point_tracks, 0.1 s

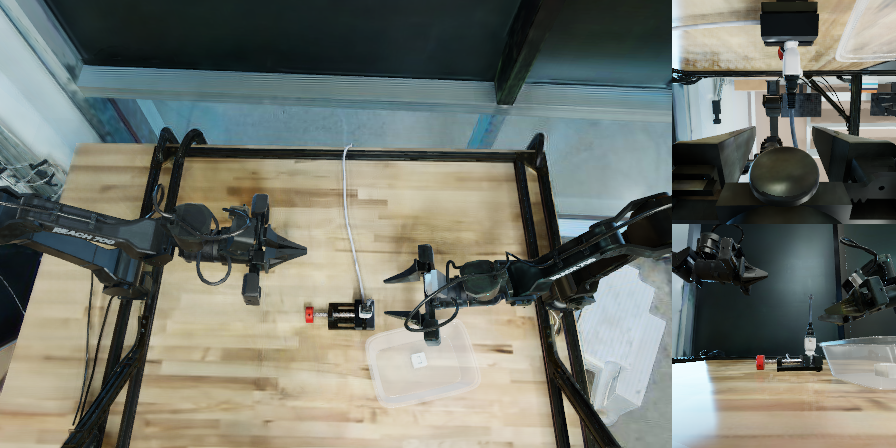R 106 142 925, -96 10 25, -1 90 -43, 59. Camera 1036, 0 -42 -91
0: (453.5, 292.9, 0.895)
1: (389.6, 277.7, 0.942)
2: (391.0, 317.2, 0.908)

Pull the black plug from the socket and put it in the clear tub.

0: (451.5, 297.7, 0.906)
1: (388.6, 282.5, 0.954)
2: (389.8, 321.3, 0.920)
